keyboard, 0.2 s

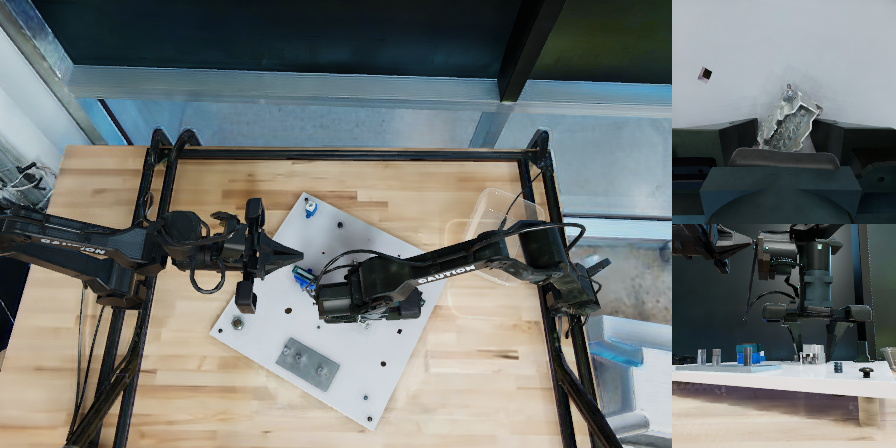R 62 999 267, -2 99 10, -100 -1 -6, 46. Camera 1042, 0 91 42, 100 0 0

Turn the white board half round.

> d1 r2 w4 q3 x46
